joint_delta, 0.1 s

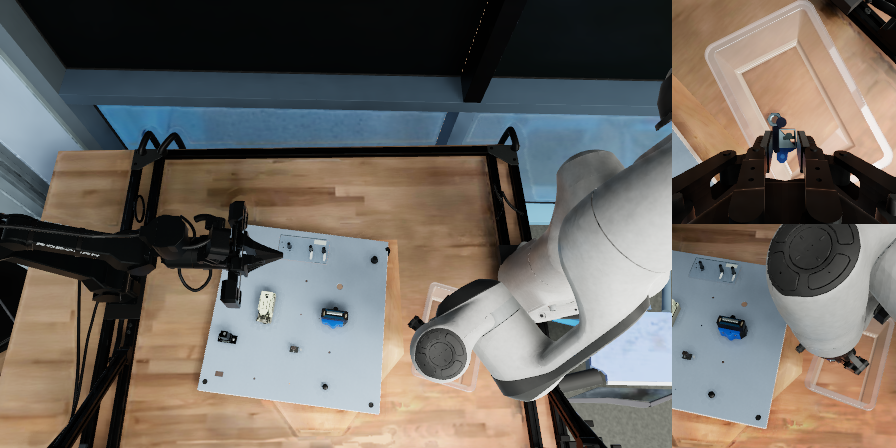R joints 9 -8 27 -165 1 141 123, 235 145 101, -20 -21 -96, -72 70 0, 22. Camera 450 305 1070, -1 -40 -92, -100 0 1

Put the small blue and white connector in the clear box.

R510472495445552526515478
